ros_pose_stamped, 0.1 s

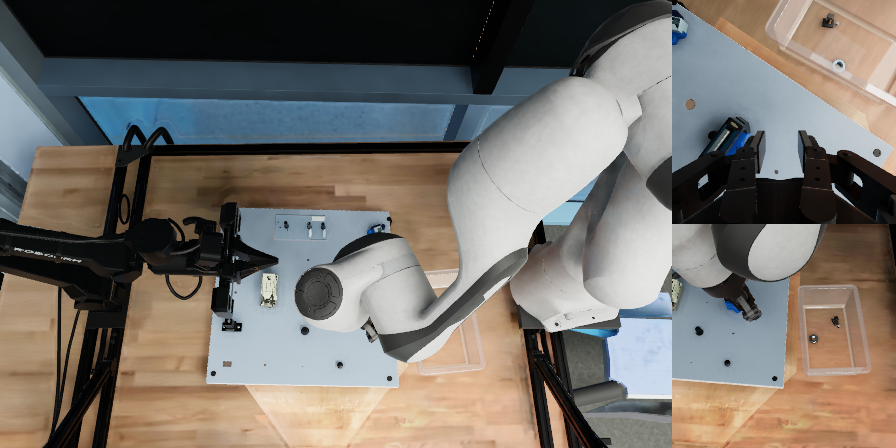R 389 69 113, -23 -16 -96, -57 82 0, 30. Camera 449 299 1080, -1 -39 -92, -100 0 1
pose: {position: {x: 0.3886, y: 0.0686, z: 0.1130}, orientation: {x: 0.297, y: -0.944, z: 0.041, w: 0.137}}
gripper: {position: 0.0300}

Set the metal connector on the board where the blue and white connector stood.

pose: {position: {x: 0.3545, y: 0.0617, z: 0.1099}, orientation: {x: 0.284, y: -0.947, z: 0.041, w: 0.144}}
